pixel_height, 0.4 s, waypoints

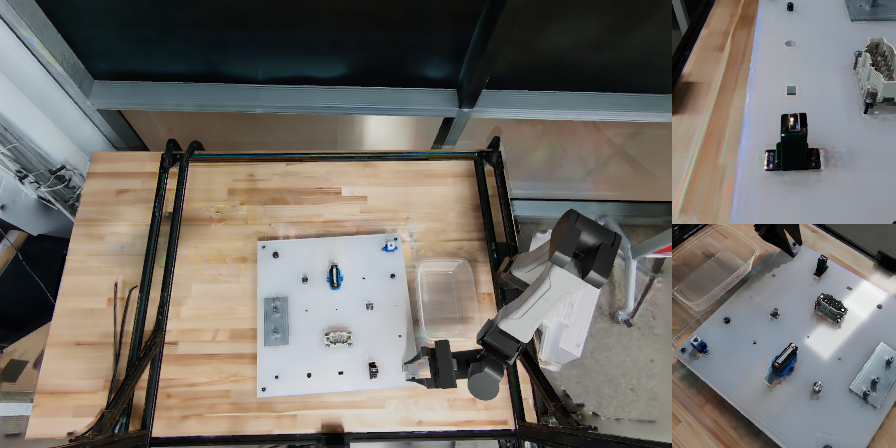R 192 1017 39, -89 44 -8, -8 3 100, 33. Camera 1065, 2 93 37, 100 -2 0

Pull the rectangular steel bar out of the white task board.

R407369044503500500499
